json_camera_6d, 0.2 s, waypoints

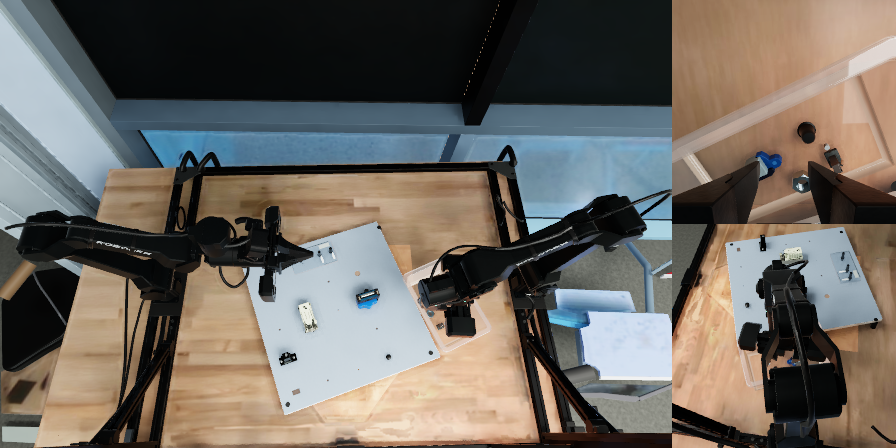R 277 190 1014, 0 42 91, -4 90 -42, 35. Camera 1047, 0 -44 -90
{"arm": {"position": [0.277, 0.190, 1.014], "rotation": [0.999, 0.033, -0.020, -0.038, 0.905, -0.424], "gripper": 0.035}}

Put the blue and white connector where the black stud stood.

{"arm": {"position": [0.270, 0.182, 1.017], "rotation": [0.977, 0.187, -0.097, -0.211, 0.885, -0.414], "gripper": 0.036}}
